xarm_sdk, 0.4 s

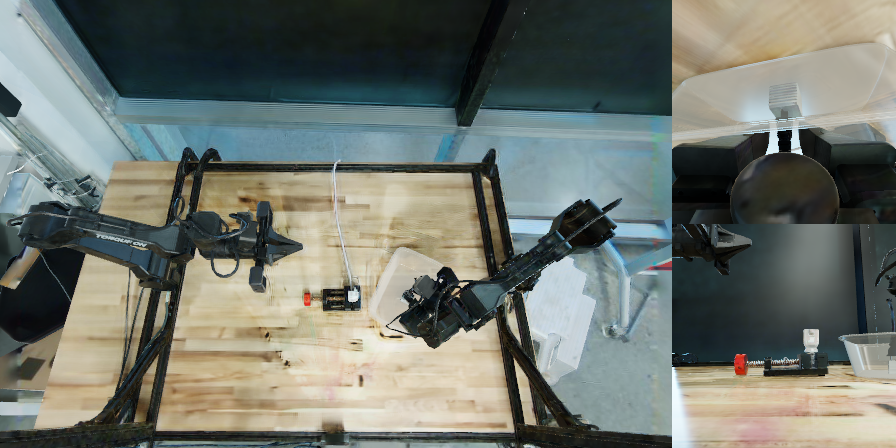R 264 45 43, 49 -42 -77, 66 75 1, 26. Camera 462 308 1023, 0 -43 -90, -100 -1 1
arm.set_servo_cartesian([264.4, 44.9, 42.7, 179.3, 40.0, 138.1])
arm.set_gripper_position(272)

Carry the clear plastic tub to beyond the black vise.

arm.set_servo_cartesian([253.4, 54.3, 60.7, 178.6, 40.2, 137.8])
arm.set_gripper_position(343)
